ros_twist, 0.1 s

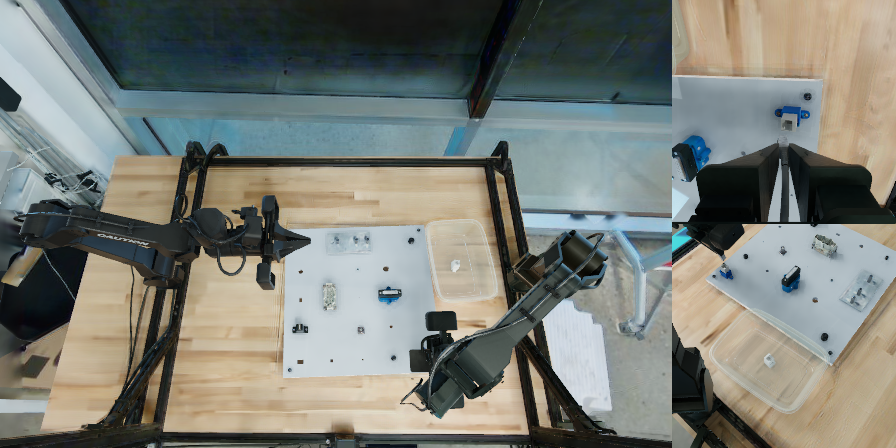R 266 199 111, 13 -17 -98, -3 98 -18, 8. Camera 475 294 1025, 1 -41 -91, -100 -1 0

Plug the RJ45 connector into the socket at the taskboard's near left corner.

twist: {linear: {x: 0.001, y: -0.004, z: -0.008}, angular: {x: -0.04, y: 0.01, z: -0.02}}
gripper: {position: 0.000}
